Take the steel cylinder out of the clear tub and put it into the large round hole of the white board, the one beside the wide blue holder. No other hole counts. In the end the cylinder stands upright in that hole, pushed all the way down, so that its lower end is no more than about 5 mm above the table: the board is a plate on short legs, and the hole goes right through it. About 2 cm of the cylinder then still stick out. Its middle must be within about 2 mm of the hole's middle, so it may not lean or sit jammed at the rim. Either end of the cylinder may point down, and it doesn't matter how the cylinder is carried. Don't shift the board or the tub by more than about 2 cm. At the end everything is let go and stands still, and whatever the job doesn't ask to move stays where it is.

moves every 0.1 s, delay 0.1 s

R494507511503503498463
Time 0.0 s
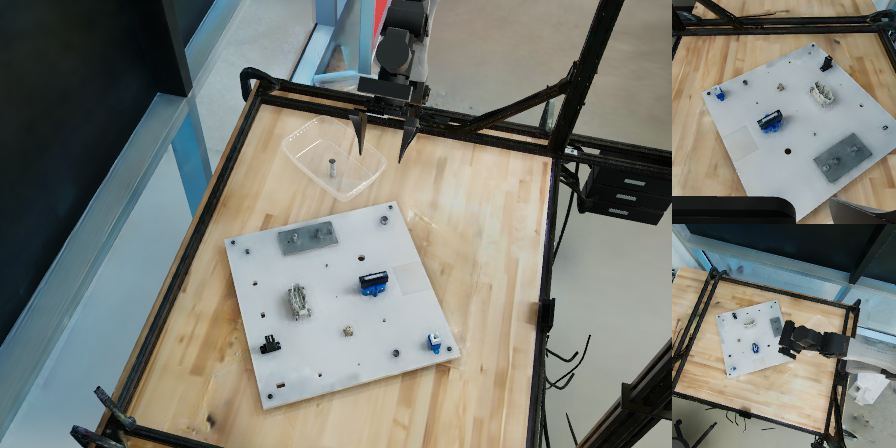C554 R521749467480566428404501527073

R488515522506506497463
R484523533509509495476
R484532541513509494500
R487537544515508492508
R489539544516508491500
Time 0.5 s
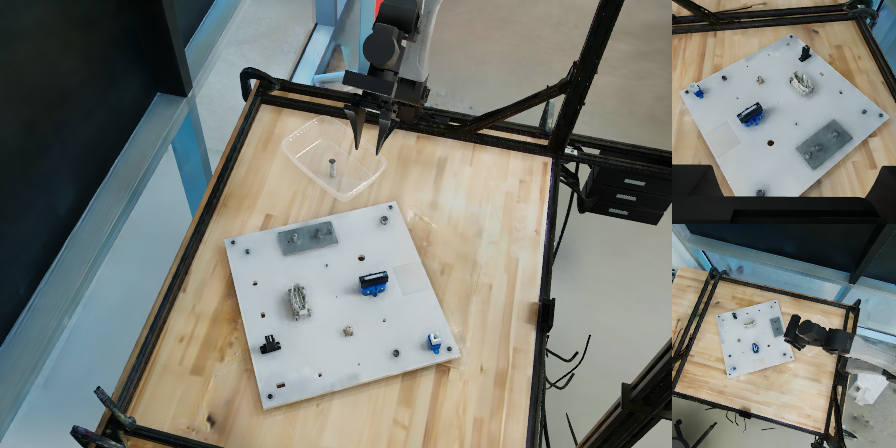C554 R514751474474569433407501537038

R490540544516508491500
R492538543515507491500
R492538543515506491500
R492538542514506491500
R493538541514506491500
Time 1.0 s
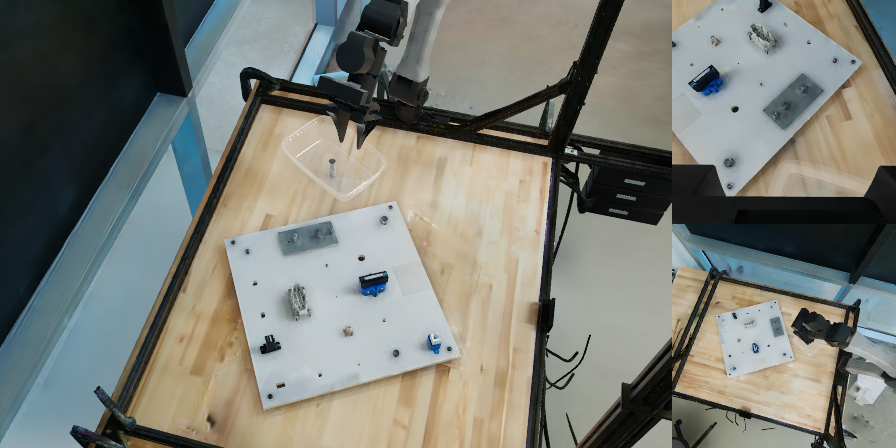C554 R507762489471580448414502551037

R495538538514506491500
R497536534513505492500
R498534529511504492500
R499532526510503492500
R501527521509502493500
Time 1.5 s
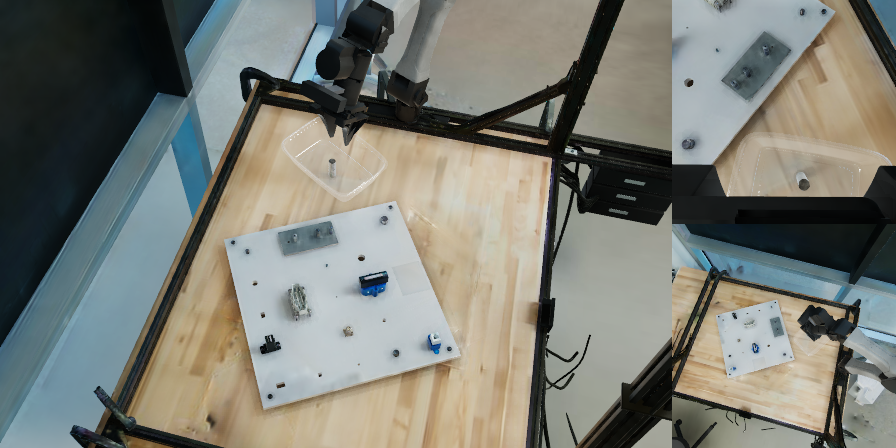C554 R502772501471587460420501560037

R502524516508501493500
R504522514507501494500
R503521514506501494500
R504520513506501495500
R502519512506501495500
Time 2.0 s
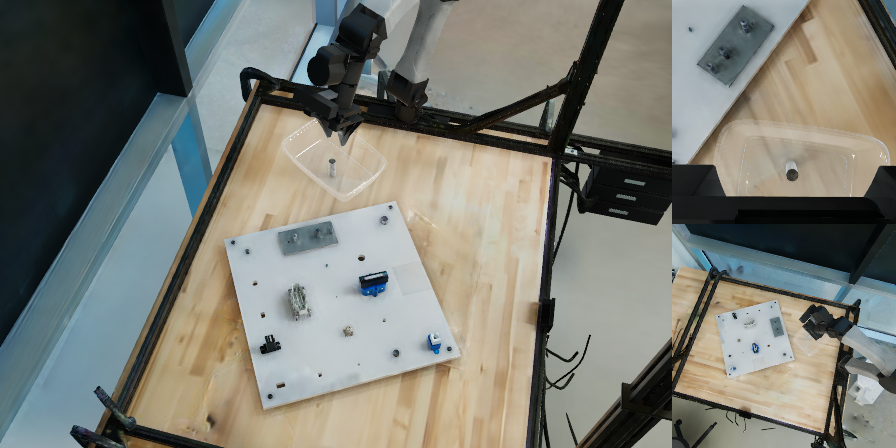C554 R501777505473590466422500563037

R502519511505501495500
R501519511506501495500
R502516510505501496500
R503513507504500497500
R503511506503500497500
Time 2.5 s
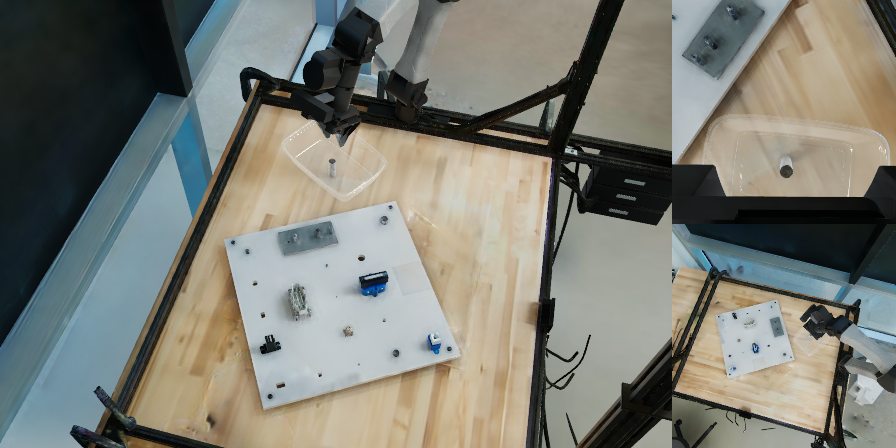C554 R500780507475592469424500564037

R503511506503500497500
R503511506503500498500
R503511506503500498500
R503509505503500498500
R501505503
R500502502
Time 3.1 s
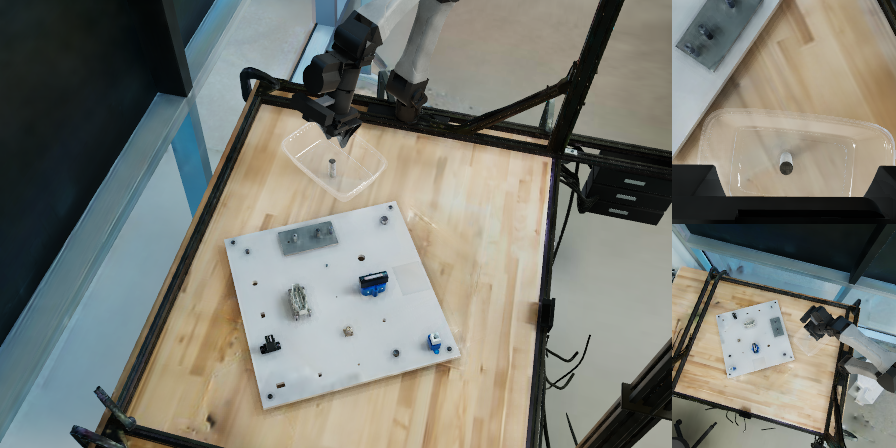C554 R501782508476593471424501564037

hold
hold
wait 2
R499513497504500497500
R497523495507500494500
R496527494508500493500
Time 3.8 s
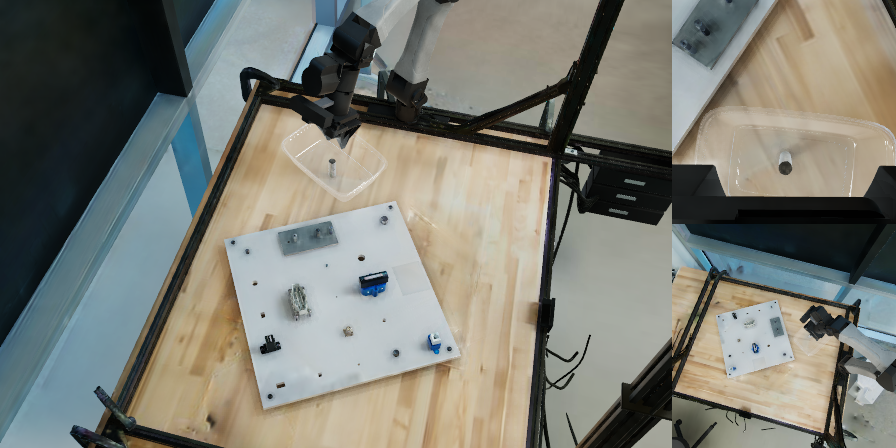C554 R501784509478594473424501564037

R496523494506500495500
R495516493504500498500
R495512492503500499500
R496511493503500499500
R496509493502500499500
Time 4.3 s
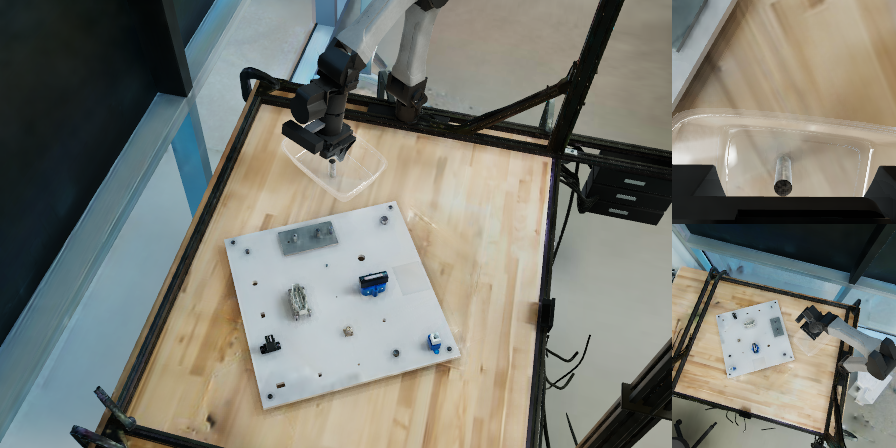C554 R500794508487598483424501565037

R496505492
R496504492501500500500
R496504492
R496505492501500500500
R495503492
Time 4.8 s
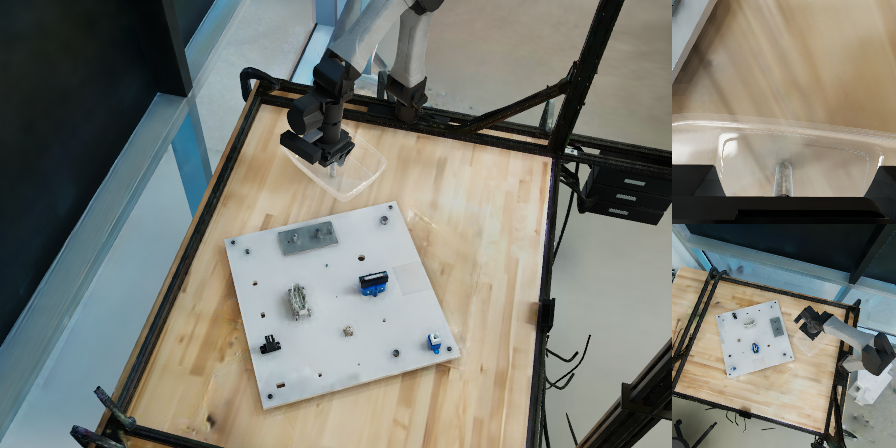C554 R500798508490599487423501564037

R495500492
R495497492
R496496492
R496496492
R496496492
R496496493
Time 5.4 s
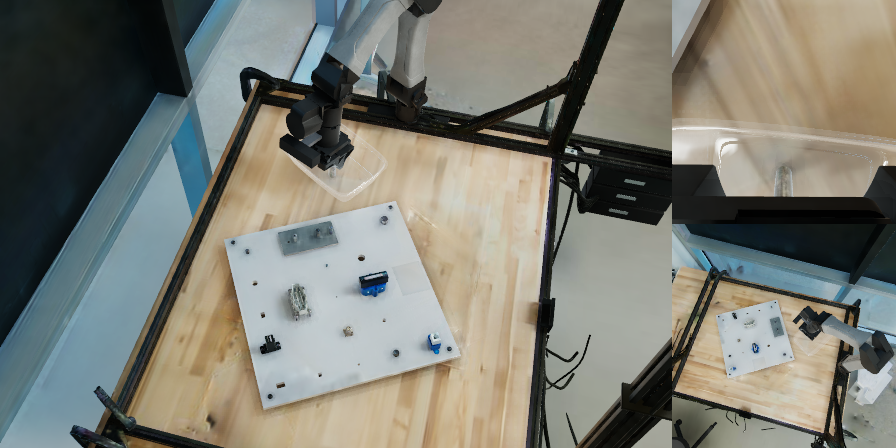C554 R500799508491599488423501564037

R496497494
R498498497
hold
hold
hold
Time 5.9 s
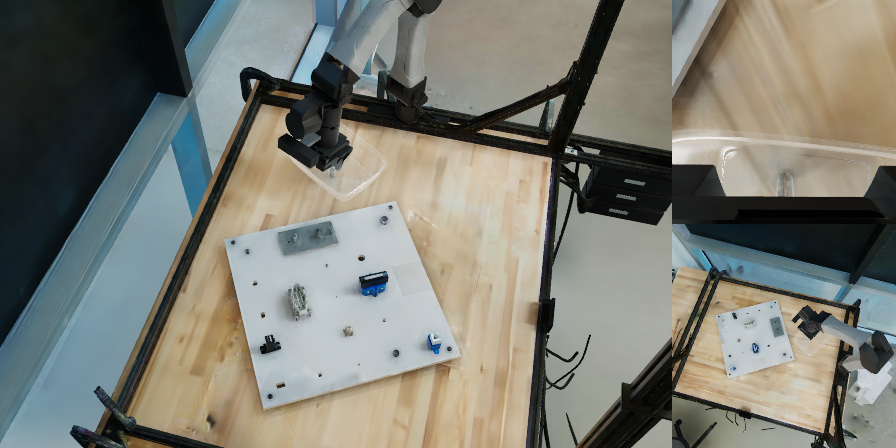C554 R499798506489598487424500564037

R500500501501500499463
R500500501501500499463
R501500501500500499477
R502500502500500499487
R502500502500500499487
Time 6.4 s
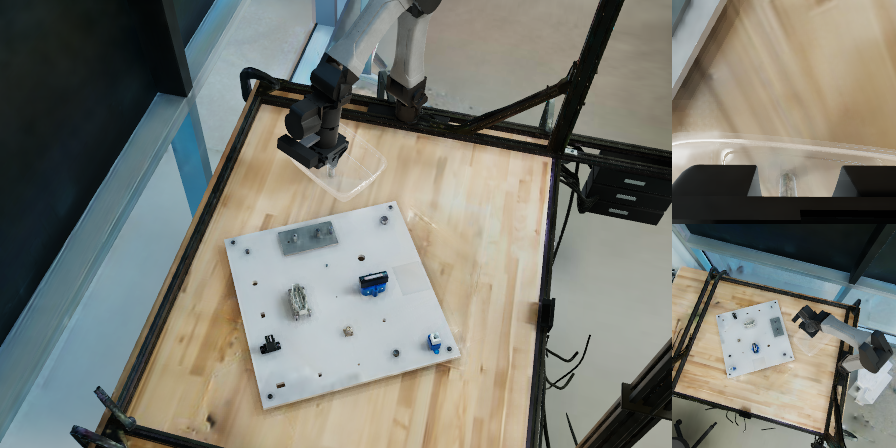C554 R498798506489599487424500565013

R502500502500500499487
R502485501500498498490
R502469501499496497490
R502447497497492495490
R503432492495490494490
R510436477495488493490
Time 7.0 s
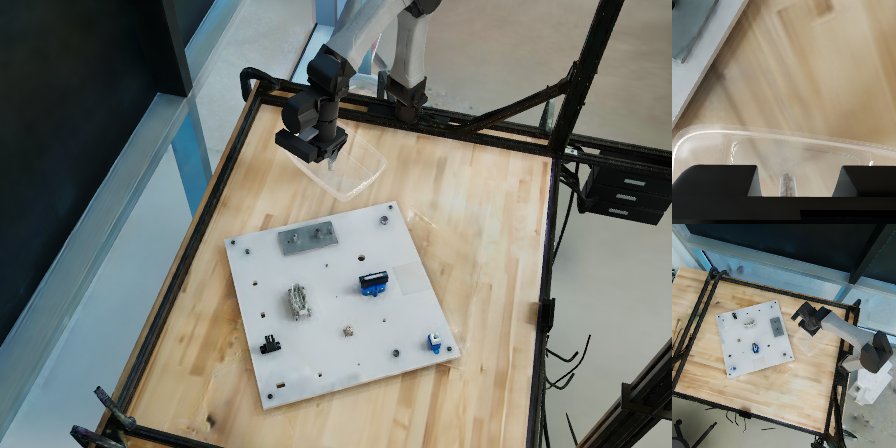C554 R498789504492599486421502562013

R518448465496488491490
R524473460499488489490
R526494458500490487490
R523504462501493488490
R516502474500496491490
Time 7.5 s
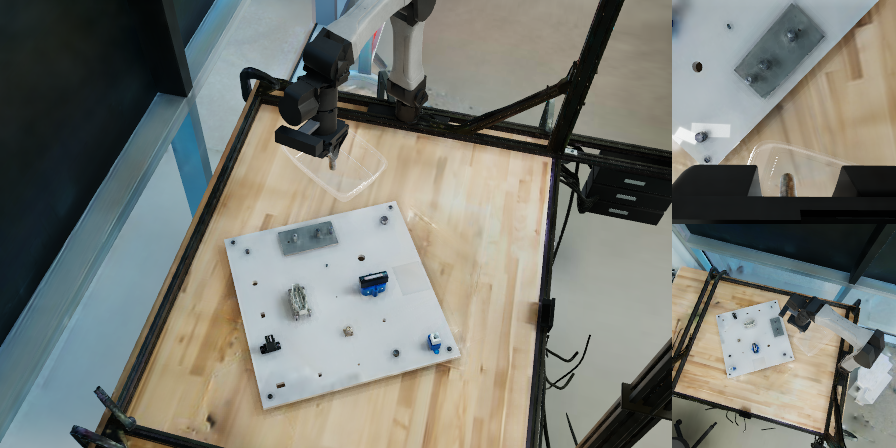C554 R500773488500598480413510549013

R513498469498497494490
R513496464497496494490
R513498456497495494490
R512500465497496494490
R513501467498496494490
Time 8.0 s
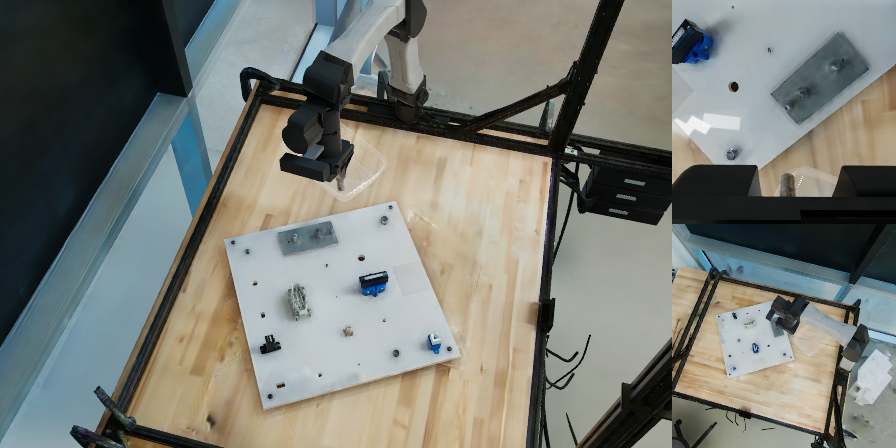C554 R503773474507598479411515542013

R513500466498496493490
R512500457497495494490
R513501465497495494490
R514507469498495493490
R513510473499496493490
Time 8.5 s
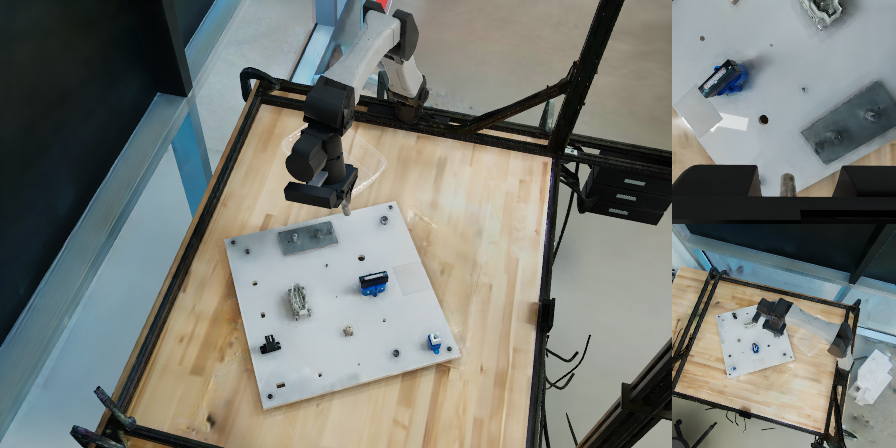C554 R506774460512597477409520536013

R511513471498496494490
R512513473498496494490
R511509479498497495490
R508508482498497495490
R507508487498498496490
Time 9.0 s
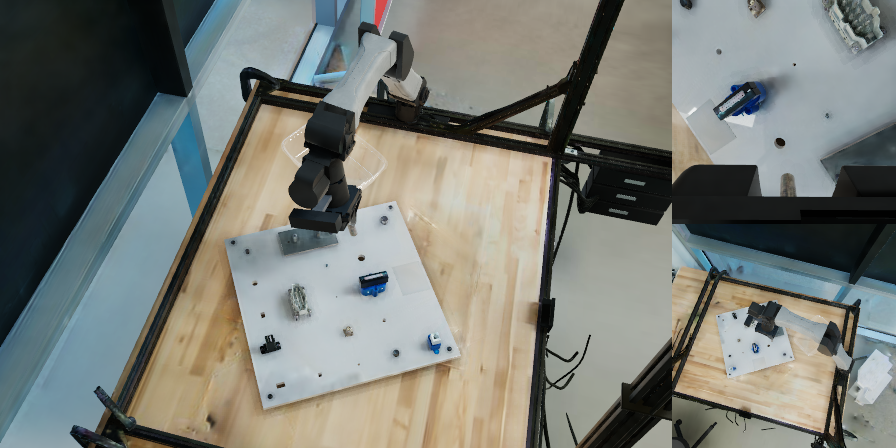C554 R509779451518596477408524531013

R506510490498498496490
R506511491498498496490
R506511490498497496490
R506514490498497497490
R506514490499497497490
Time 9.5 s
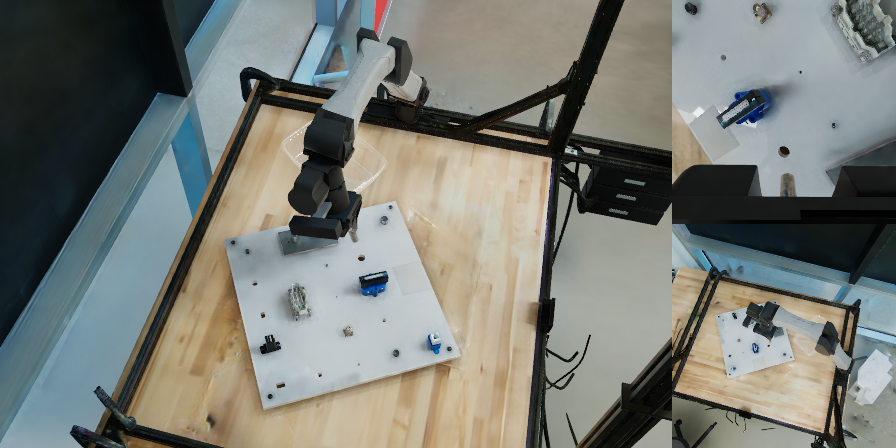C554 R509781449520595477408527530013

R505512490498497497490
R505509492498497497490
R504506493498498498490
R503504493497498498490
R503504494498498498490
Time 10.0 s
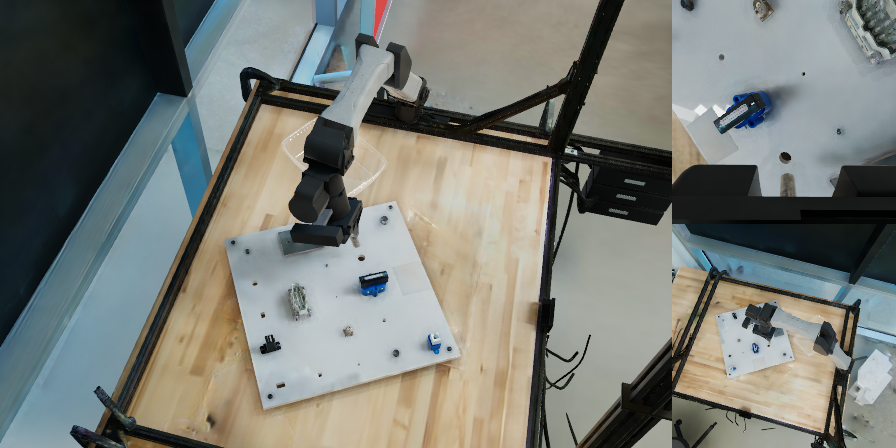C554 R510784448521595477408527530013

R503504494498498498490
R503504495
R502502496
R502500498
hold
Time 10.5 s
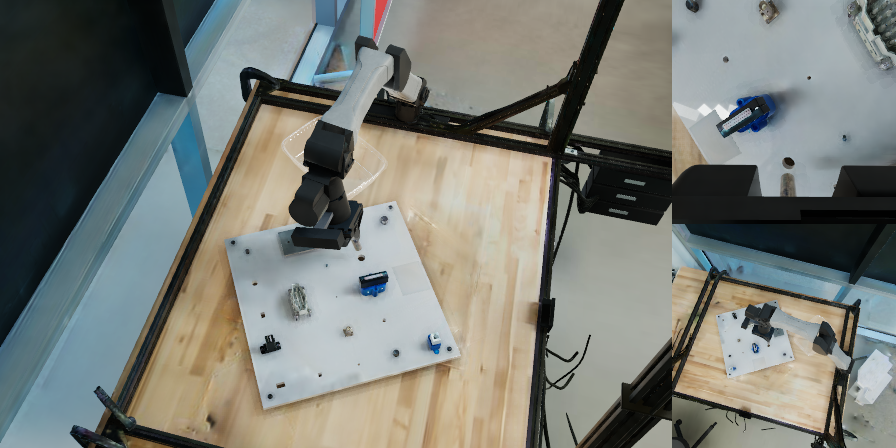C554 R511785446523594476409529528013

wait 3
R502504500
R504508499
R506511499
R506511501
R505509500
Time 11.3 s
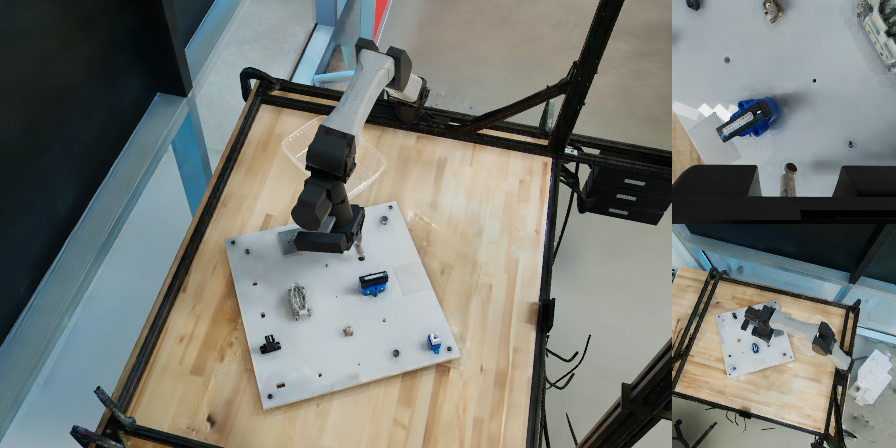C554 R512787445524594476408530526013

R503504500
R501504500
R501504501
R501504502
R501502503
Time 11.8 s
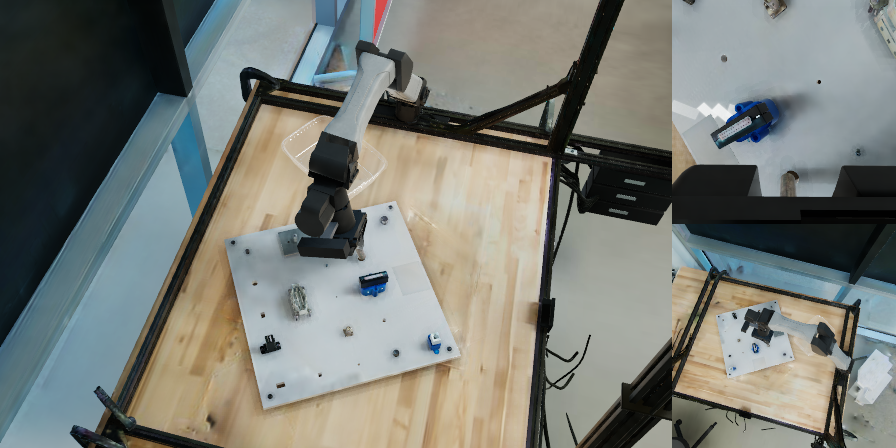C554 R513791445524594476408530526013

R501500502
R501499502
R501498503
R501498503
R501498503
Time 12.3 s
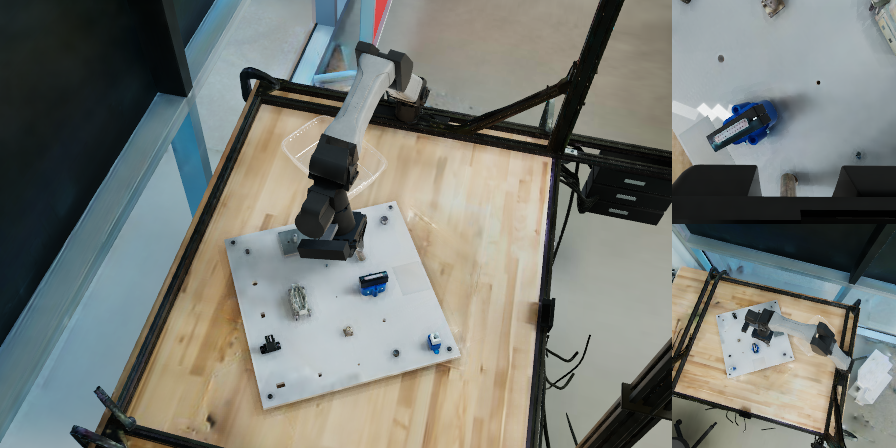C554 R513792445524594476408530526013

R501497503
R500495502
R500495501
R500495501
R499495500
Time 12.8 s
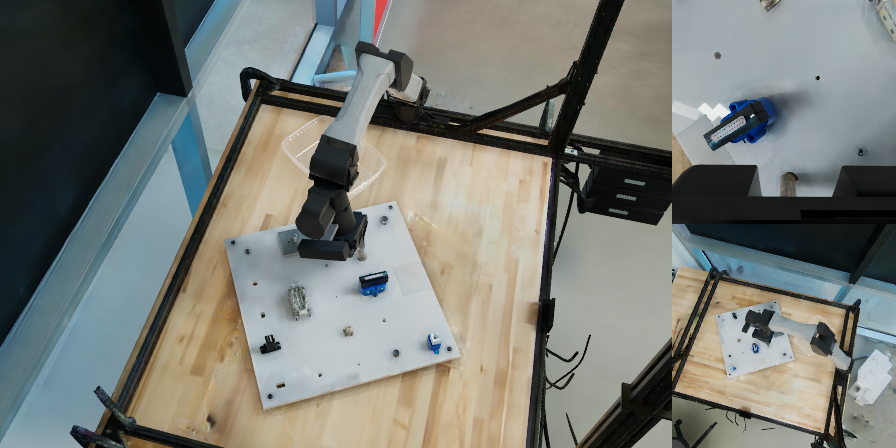C554 R513792445524594477409530527013

R499497500
R499498500
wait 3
R498502500
R498504501
R498506501
R498509501
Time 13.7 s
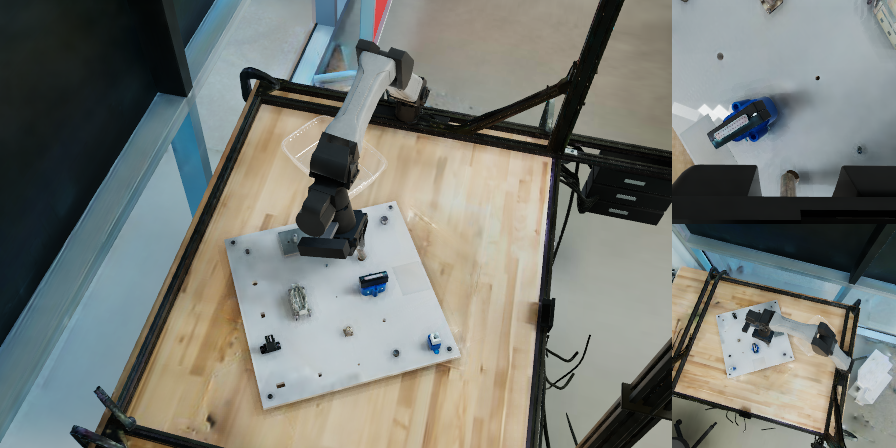C554 R513792445524594476409530527013

R498507500
R498505499
R498505500
R498505500
R498504500
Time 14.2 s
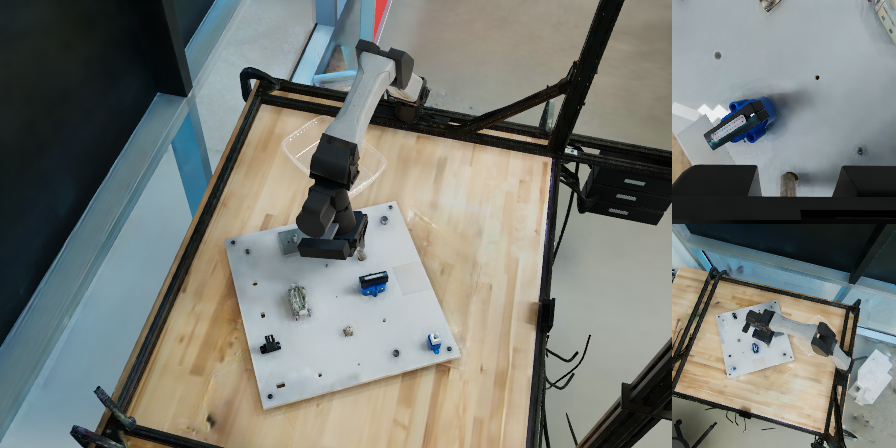C554 R513792445524594476409530527013

R498504500
R498504501
R498504501
R499503501
R499503501
R500503501
R500503501
R500503501
R500503501
R500503501
R500503501
R500503501
R500503501
R500503500
R500503501
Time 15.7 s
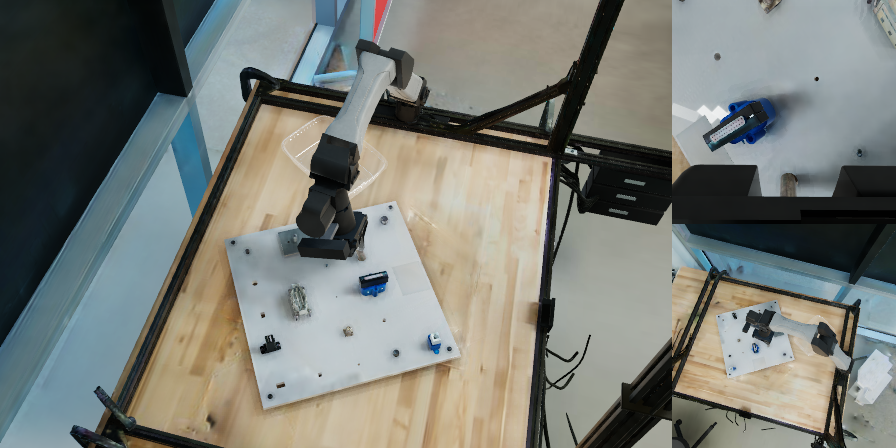C554 R513793445523594475408530527013

R500503500
R500502500
R498501501
R495499502
R496499502
R495499502
R494499502
R493499502
R494499502
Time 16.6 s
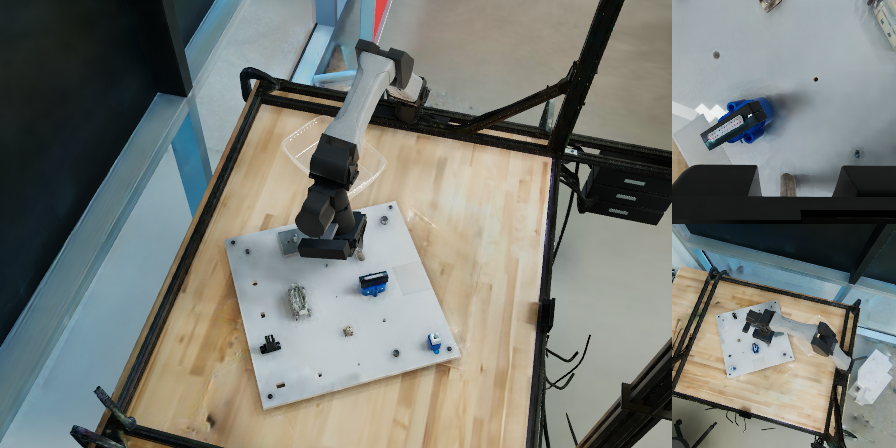C554 R512793445523594475408529525013

R494500502
R493500502
R494501502501502501490
R495502502502502502490
R496502501503502506490
R498502501503502509490
R498502501504502513490
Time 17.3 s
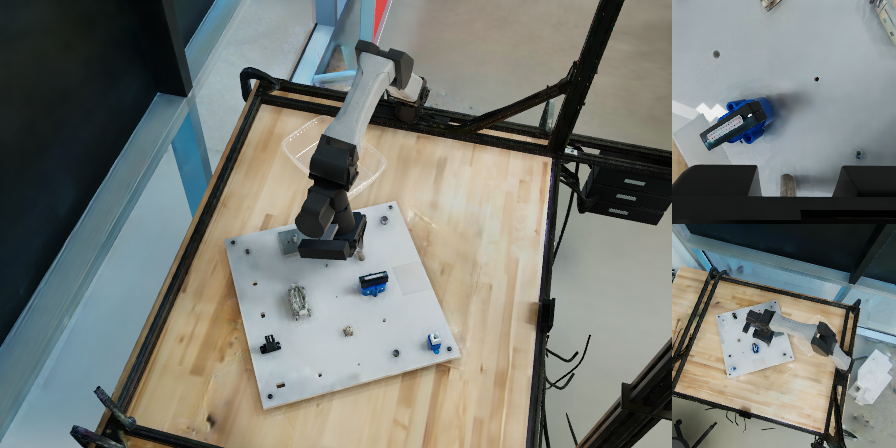C554 R513793445523594476408529525013

R497502501505502516490
R498503501506502517490
R499503501506503517490
R500504501505503516490
R500503501504504515490
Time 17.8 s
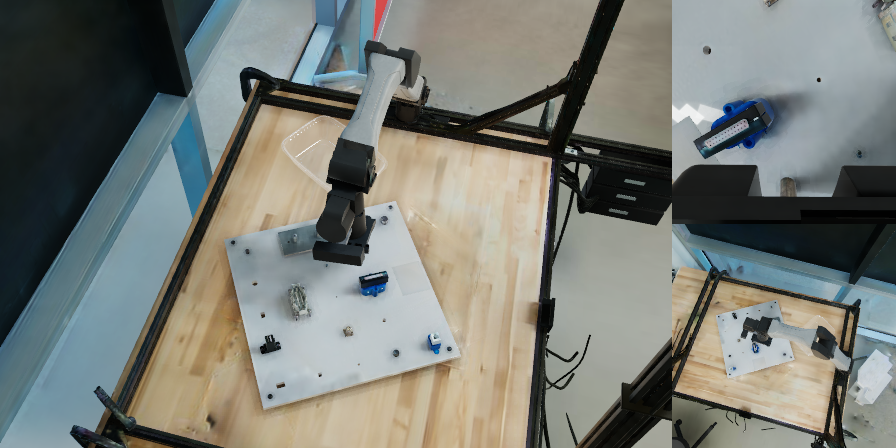C554 R513795445507598480404512525013

R499503501503504511490
R499500501501504507490
R499498501500504503490
R499499501500503502490
R499499501
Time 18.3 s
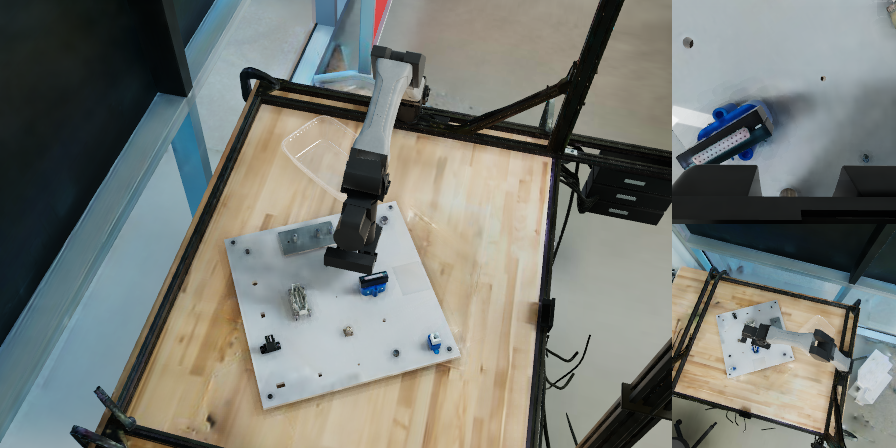C554 R514799445497599483403502526013

R499499501
R500500501
R500502501
R500503501
R500504500
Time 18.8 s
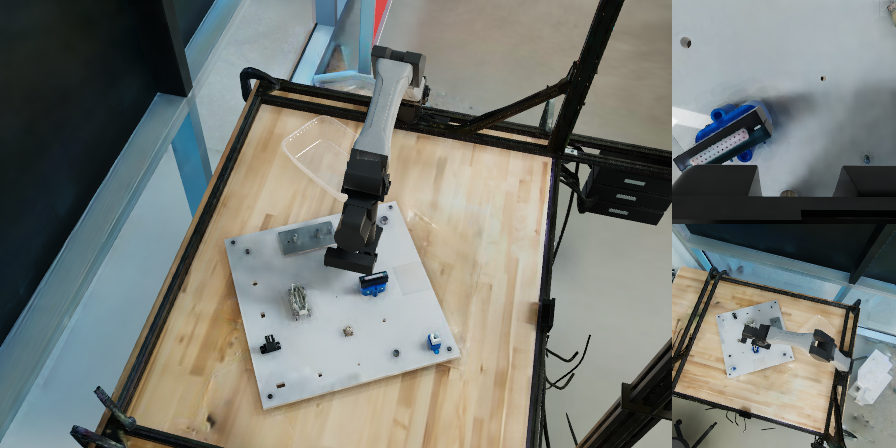C554 R514799445497598483403501526013

R500504501
R500504501
R500504500
R500504500
R500504500
